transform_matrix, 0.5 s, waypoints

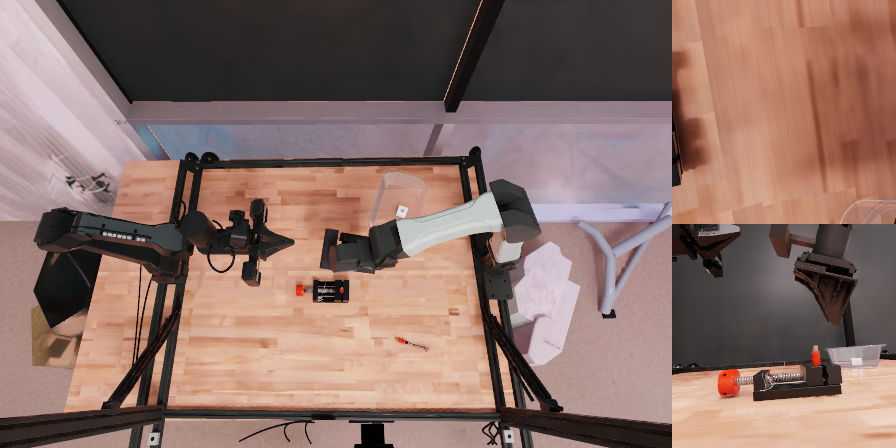R 364 -4 114, 27 -36 -89, -15 -93 33, 38. Camera 447 319 1068, -1 -39 -92, -100 0 0
matrix: 0.950 -0.154 0.270 0.364 -0.048 -0.930 -0.364 -0.004 0.307 0.333 -0.891 0.114; gripper: 0.038

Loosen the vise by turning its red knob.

matrix: 0.894 -0.048 0.445 0.457 0.184 -0.867 -0.464 0.068 0.408 0.496 -0.766 0.094
